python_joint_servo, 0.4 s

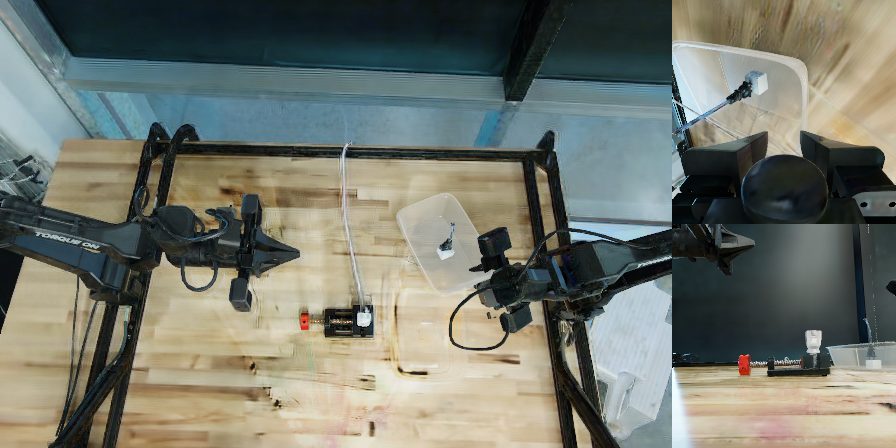R joints 13 46 28 -46 25 -21, 195 -29 95, 48 -31 -82, -33 80 -50, 31. Camera 456 300 1024, 2 -42 -91, -100 -4 0
arm.servo_j([0.227, 0.795, 0.482, -0.804, 0.428, -0.358])
arm.gripper.move(0.031)

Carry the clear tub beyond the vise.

arm.servo_j([0.381, 0.873, 0.482, -0.828, 0.542, -0.224])
arm.gripper.move(0.032)
